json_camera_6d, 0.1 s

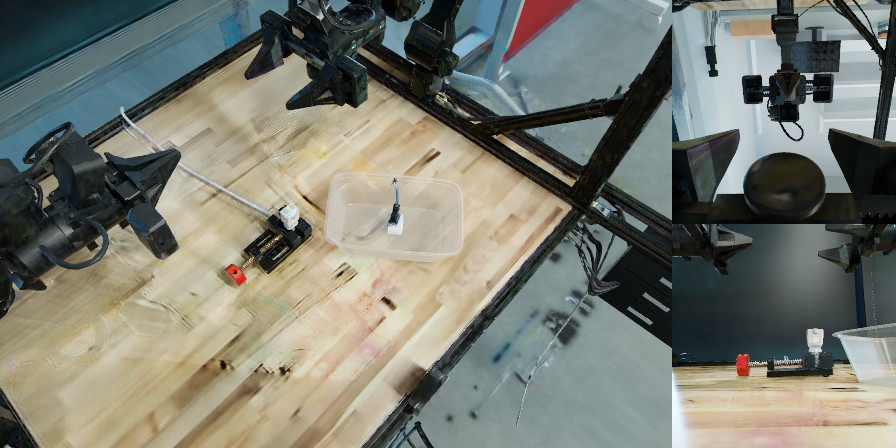R -84 -180 689, -71 63 -32, 70 58 -42, 80. Camera 747, -1 -54 -84
{"arm": {"position": [-0.084, -0.180, 0.689], "rotation": [0.080, 0.520, 0.851, 0.703, 0.576, -0.418], "gripper": 0.080}}

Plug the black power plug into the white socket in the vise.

{"arm": {"position": [-0.073, -0.179, 0.688], "rotation": [0.099, 0.494, 0.864, 0.714, 0.569, -0.407], "gripper": 0.042}}
